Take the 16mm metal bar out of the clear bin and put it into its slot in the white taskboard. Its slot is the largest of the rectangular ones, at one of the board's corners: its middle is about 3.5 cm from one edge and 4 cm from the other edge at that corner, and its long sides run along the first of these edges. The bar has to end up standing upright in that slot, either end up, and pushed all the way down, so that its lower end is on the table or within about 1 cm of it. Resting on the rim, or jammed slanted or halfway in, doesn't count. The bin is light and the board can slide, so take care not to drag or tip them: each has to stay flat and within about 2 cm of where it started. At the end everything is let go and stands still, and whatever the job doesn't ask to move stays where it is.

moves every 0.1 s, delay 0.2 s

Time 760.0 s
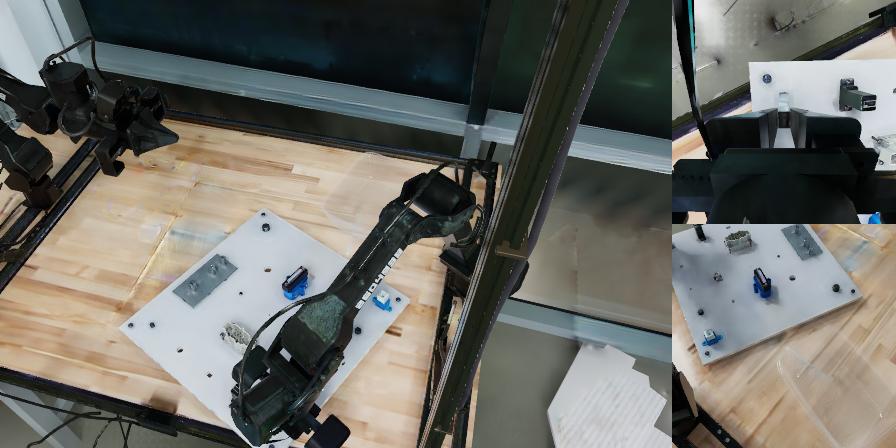C549 R481710329471596503425476562010

R495502500499500484491
R496501499499499487491
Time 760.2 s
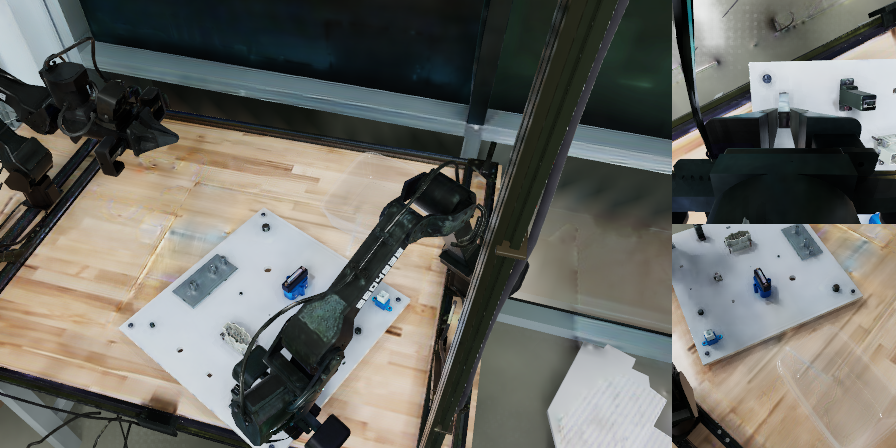C549 R481710329473596503425477562010

R498502499500499490491
R498504500500500490491
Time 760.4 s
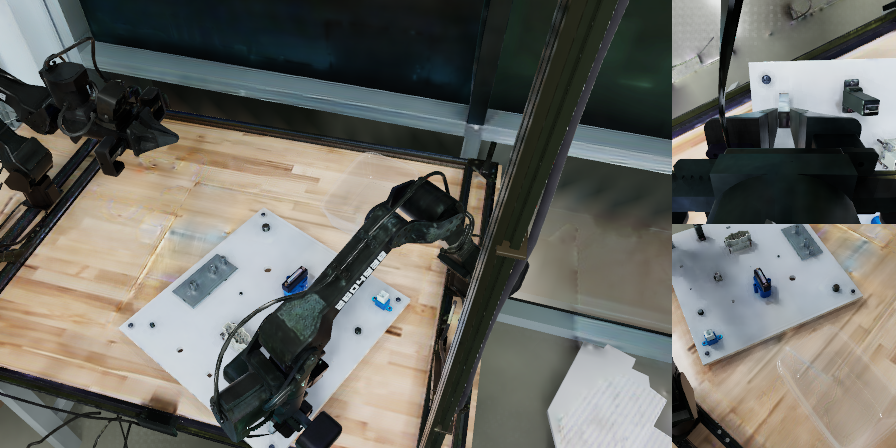C549 R480710330484599501423487563010

R496502500499500489491
R496502500499500490491
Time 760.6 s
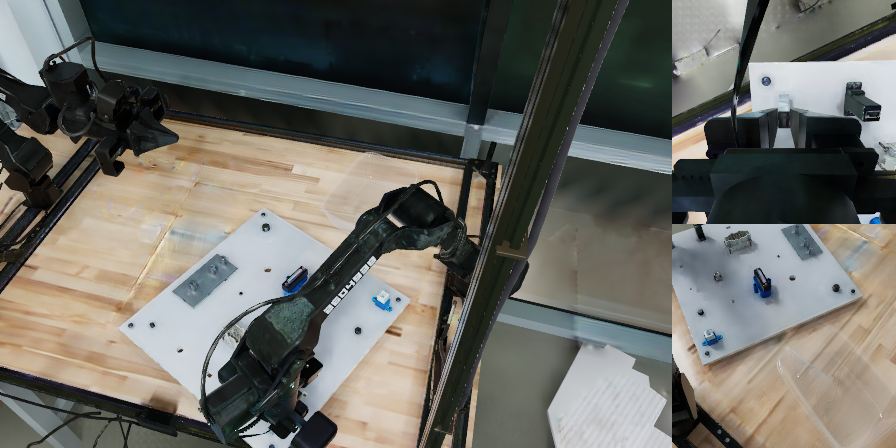C549 R479711329488599502422489562010

R496502500500500494491
R497502499
